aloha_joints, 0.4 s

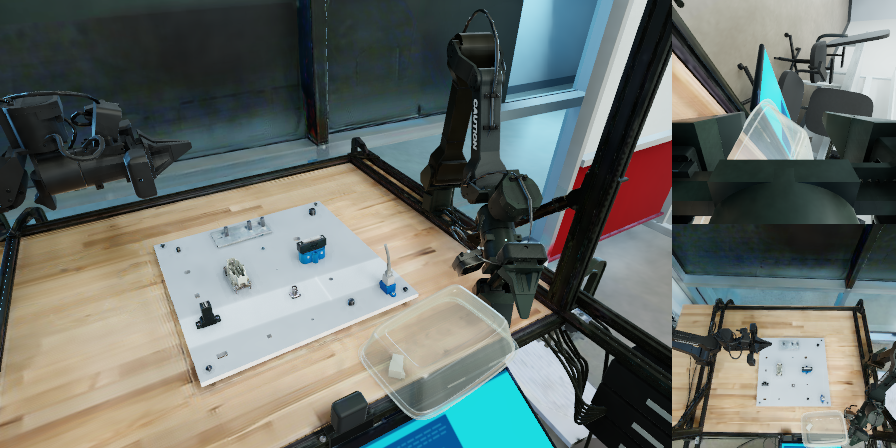R joints 70 98 28 40 8 94, 162 374 57, 43 76 -49, 24 42 87, 80. Camera 633 670 536, -40 -75 -53, -88 47 0
[1.217, 1.718, 0.494, 0.706, 0.141, 1.649, 1.00]

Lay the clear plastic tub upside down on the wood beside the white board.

[1.201, 1.431, 0.485, 0.431, 0.107, 1.629, 1.00]
